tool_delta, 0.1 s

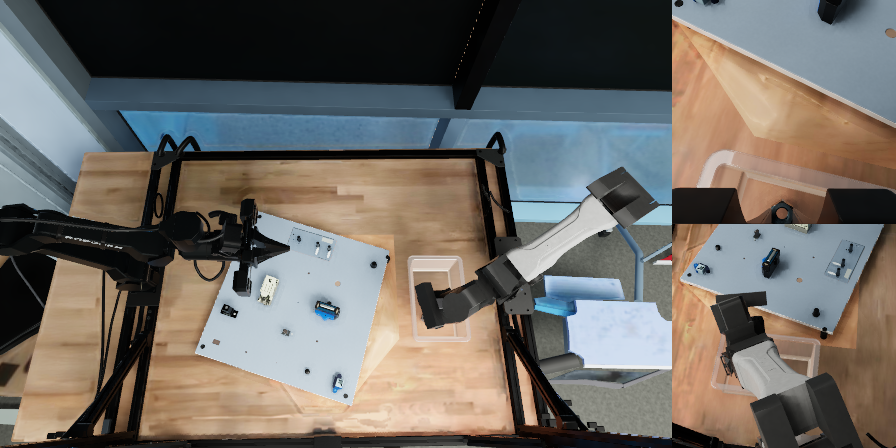R 232 1037 198, -60 79 -13, -22 0 97, 16. Camera 1069, 1 92 39, 100 -1 0

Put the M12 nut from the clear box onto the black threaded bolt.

R524505456500498500484
